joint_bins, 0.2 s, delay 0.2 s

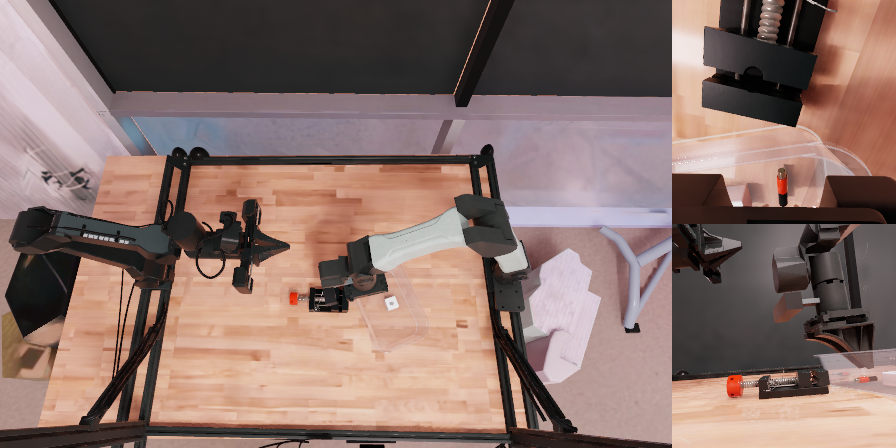R joints 7 120 85 -60 1 -5, 320 35 40, -9 -2 -100, 21 -98 0, 21. Camera 443 323 1084, 0 -40 -92, -100 -1 1

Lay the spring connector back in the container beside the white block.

115 111 115 141 126 112 159
